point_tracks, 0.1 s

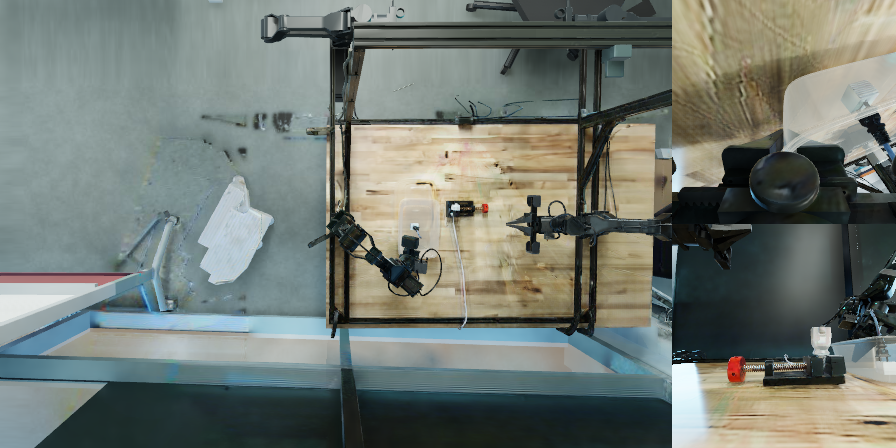R 300 106 1990, 55 -33 76, 0 -92 -40, 1. Camera 2009, 0 5 -100
0: (402.4, 265.6, 1.898)
1: (417.3, 255.5, 1.994)
2: (417.6, 250.3, 1.986)

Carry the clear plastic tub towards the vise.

0: (402.4, 265.2, 1.899)
1: (417.0, 255.2, 1.996)
2: (417.4, 250.3, 1.988)
